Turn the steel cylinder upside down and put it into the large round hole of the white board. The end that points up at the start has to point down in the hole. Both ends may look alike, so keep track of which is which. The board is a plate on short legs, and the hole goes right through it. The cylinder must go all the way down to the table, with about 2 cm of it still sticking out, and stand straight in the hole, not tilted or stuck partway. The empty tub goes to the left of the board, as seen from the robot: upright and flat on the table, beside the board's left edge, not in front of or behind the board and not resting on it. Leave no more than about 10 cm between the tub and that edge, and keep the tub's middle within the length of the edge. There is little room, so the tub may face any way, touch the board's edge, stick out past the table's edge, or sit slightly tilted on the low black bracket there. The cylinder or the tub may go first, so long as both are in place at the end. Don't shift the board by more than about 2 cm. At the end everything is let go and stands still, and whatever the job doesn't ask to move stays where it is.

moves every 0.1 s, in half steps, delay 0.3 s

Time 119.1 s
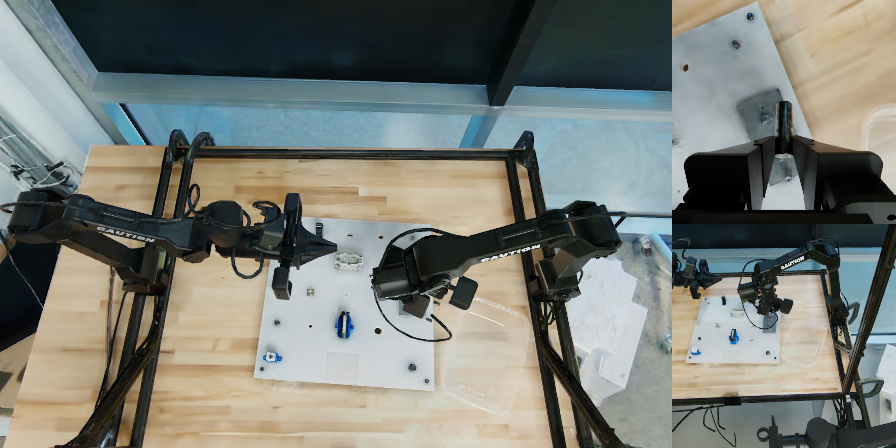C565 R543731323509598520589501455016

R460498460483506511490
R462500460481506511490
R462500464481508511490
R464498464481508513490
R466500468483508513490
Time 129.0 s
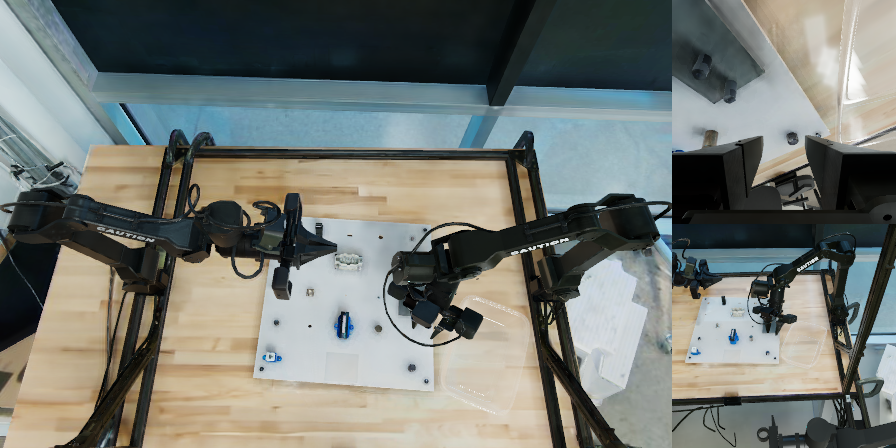C565 R546737298488587452583482447037

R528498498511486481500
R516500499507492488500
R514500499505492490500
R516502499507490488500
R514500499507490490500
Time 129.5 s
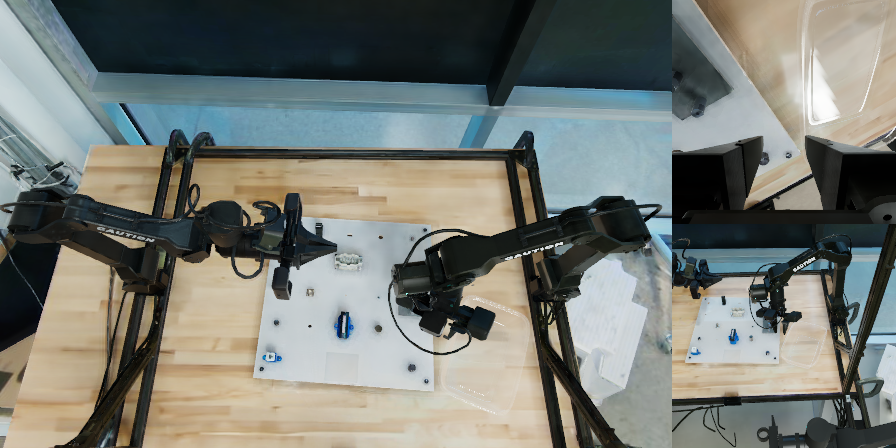C565 R553736298506591459585474455037

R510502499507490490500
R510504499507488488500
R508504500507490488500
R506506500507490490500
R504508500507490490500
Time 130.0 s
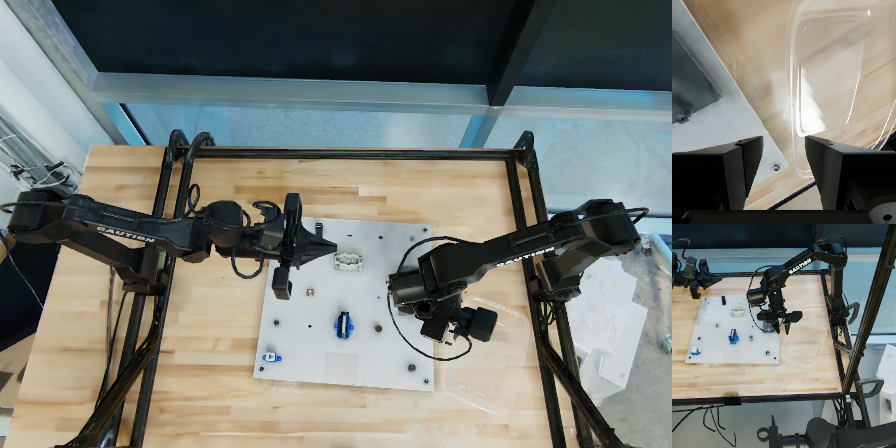C565 R556737297519592466586468460037

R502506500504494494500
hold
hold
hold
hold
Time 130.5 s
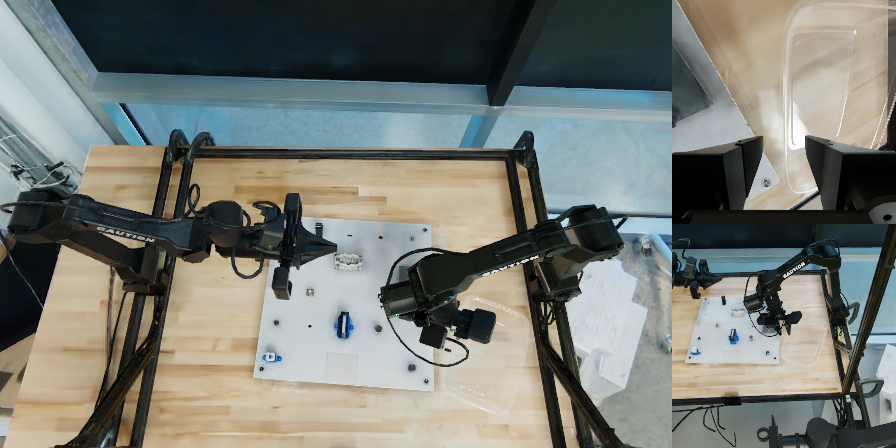C565 R558738297527592471586463464037

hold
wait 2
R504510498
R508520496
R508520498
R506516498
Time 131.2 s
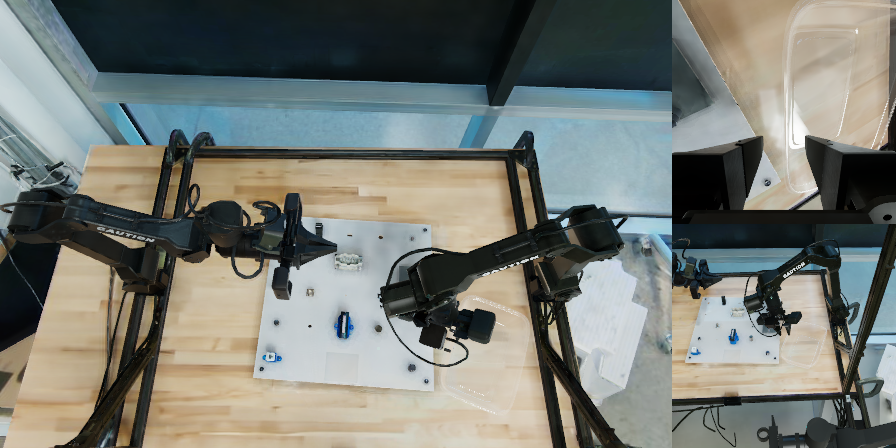C565 R558738297527592471586463464037

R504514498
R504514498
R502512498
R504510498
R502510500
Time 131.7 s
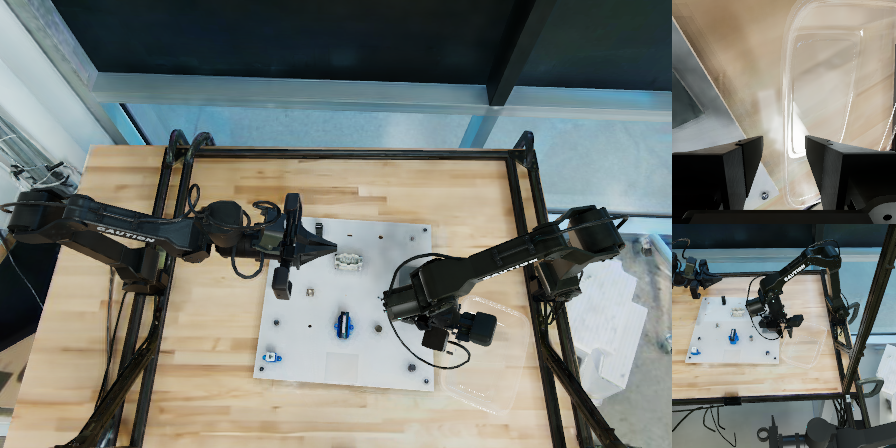C565 R560743297527592471586463464037

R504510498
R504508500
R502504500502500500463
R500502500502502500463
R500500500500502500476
